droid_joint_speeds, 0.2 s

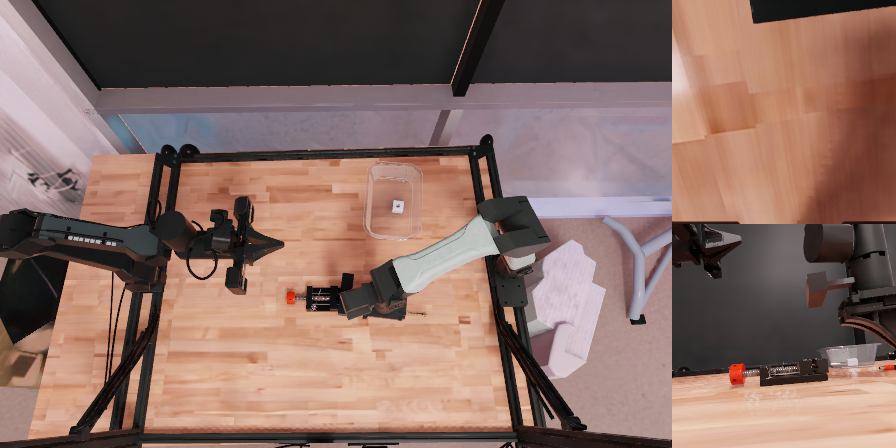R joints 17 112 73 -53 0 25, 278 107 33, -4 -1 -100, -14 -99 2, 9. Camera 439 315 1065, -1 -39 -92, -100 2 0

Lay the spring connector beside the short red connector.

[-0.14, 0.01, -0.04, 0.04, 0.02, -0.10, 1.00]
